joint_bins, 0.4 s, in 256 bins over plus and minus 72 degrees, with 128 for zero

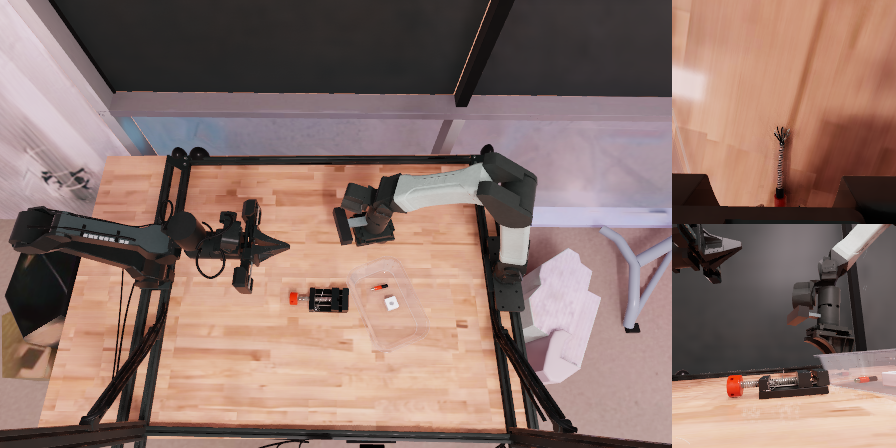R joints -17 111 70 -43 -5 -30, 314 -101 28, 14 5 -99, 25 -97 -2, 29. Camera 443 323 1084, 0 -40 -92, -100 -1 1

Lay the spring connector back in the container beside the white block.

128 128 128 128 128 127 102
